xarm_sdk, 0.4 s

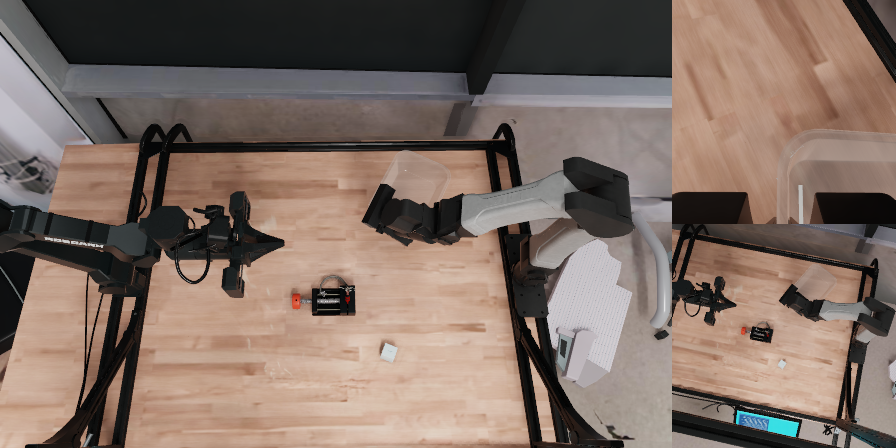R 304 -113 49, 45 -46 -76, -46 -85 25, 7. Camera 450 315 1068, -1 -40 -92, -100 1 0
arm.set_servo_cartesian([304.1, -113.5, 49.5, 161.7, -36.4, -17.0])
arm.set_gripper_position(83)

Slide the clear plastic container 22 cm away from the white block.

arm.set_servo_cartesian([304.4, -113.3, 50.4, 161.8, -36.5, -16.9])
arm.set_gripper_position(395)
